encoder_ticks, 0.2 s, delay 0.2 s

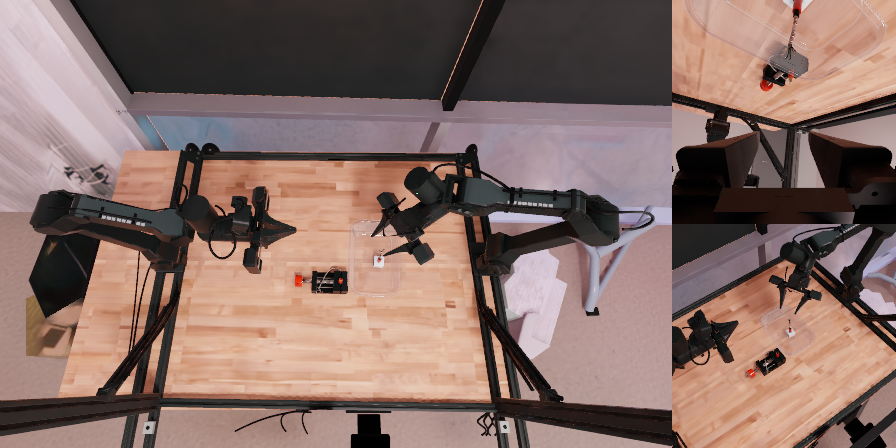R joints -15 68 48 -28 -31 -37, 329 1 190, 69 34 -63, -51 85 -10, 51. Camera 468 315 1024, -3 -40 -92, -100 0 3
1872,2823,2598,1732,1693,1628,51

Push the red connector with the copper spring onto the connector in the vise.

1883,2995,2741,1506,1720,1413,42
